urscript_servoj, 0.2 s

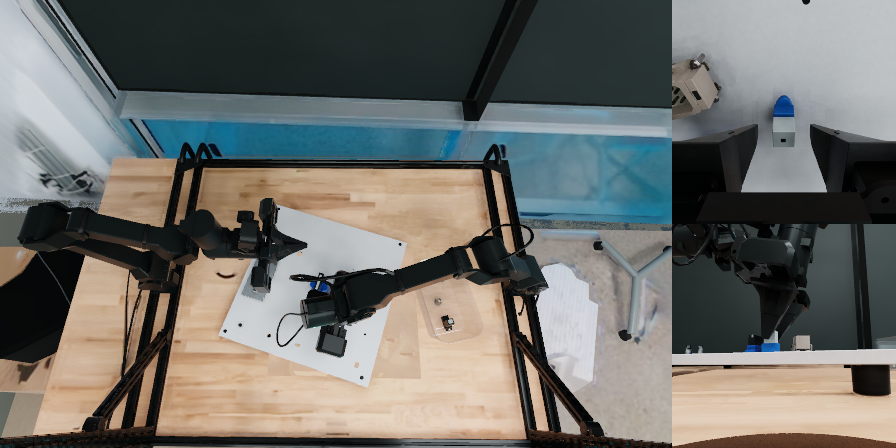R joints 15 129 108 -56 7 27, 480 105 63, 25 -6 -97, 23 97 0, 42. Camera 466 308 1027, 1 -42 -91, -100 -2 0
servoj([0.2571, 2.2569, 1.8863, -0.9711, 0.1207, 0.4734])
rq_move(122)

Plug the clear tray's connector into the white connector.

servoj([0.2510, 2.1756, 1.8692, -1.0328, 0.1159, 0.4531])
rq_move(119)
